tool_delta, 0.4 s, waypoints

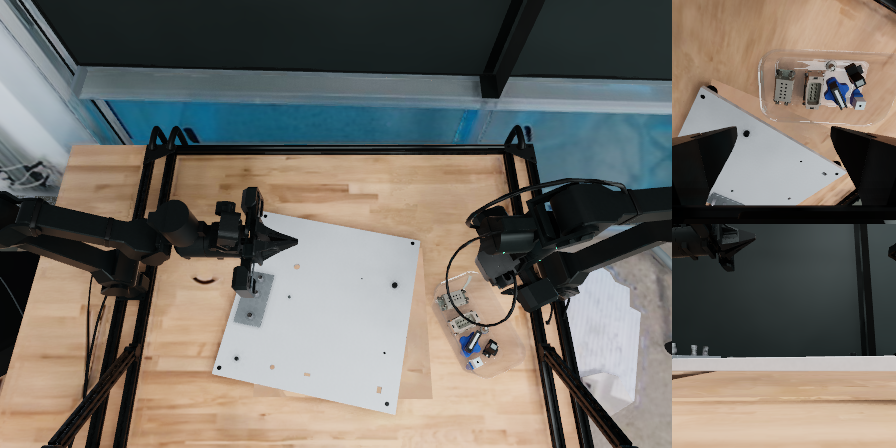R 292 823 286, -19 98 -2, 40 6 -91, 78. Camera 1024, 0 91 42, 100 0 0

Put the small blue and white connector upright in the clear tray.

done
